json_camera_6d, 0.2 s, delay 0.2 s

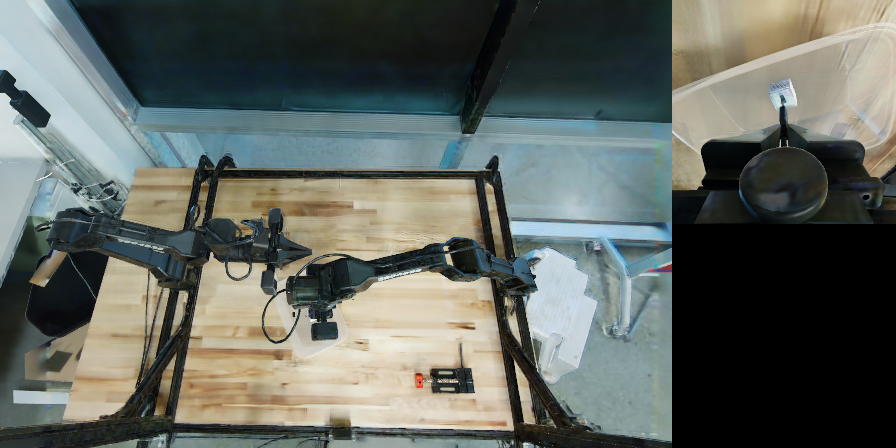R -57 221 965, -32 46 83, 12 89 -45, 7. Camera 1046, -2 -42 -91
{"arm": {"position": [-0.057, 0.221, 0.965], "rotation": [0.940, 0.047, 0.338, 0.117, 0.886, -0.449], "gripper": 0.007}}

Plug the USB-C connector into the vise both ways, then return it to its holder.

{"arm": {"position": [-0.059, 0.223, 0.972], "rotation": [0.943, 0.039, 0.330, 0.117, 0.890, -0.441], "gripper": 0.000}}
